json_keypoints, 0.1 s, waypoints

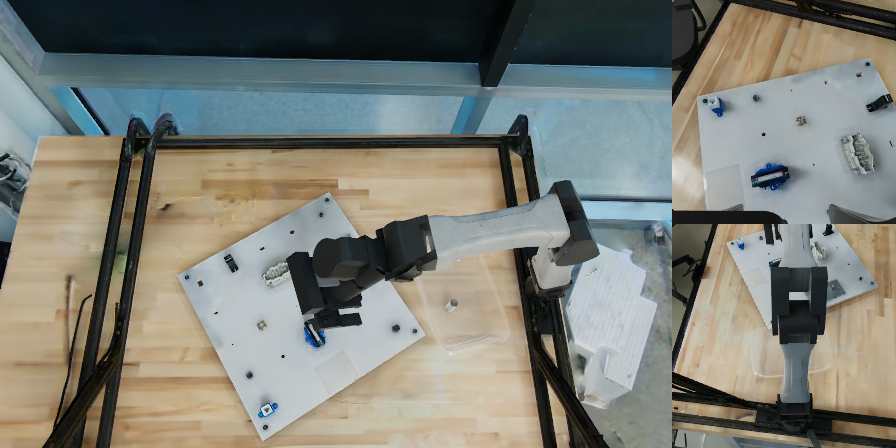R 459 77 182, 61 19 -77, 29 -96 0, 74. Camera 451 300 1072, -1 -39 -92, -100 0 1
{"arm": {"points": [386.1, 54.6, 274.3, 445.5, 121.7, 181.7, 473.1, 32.1, 182.0]}}

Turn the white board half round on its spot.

{"arm": {"points": [434.4, 75.7, 214.0, 461.8, 146.5, 109.8, 508.9, 65.4, 109.4]}}
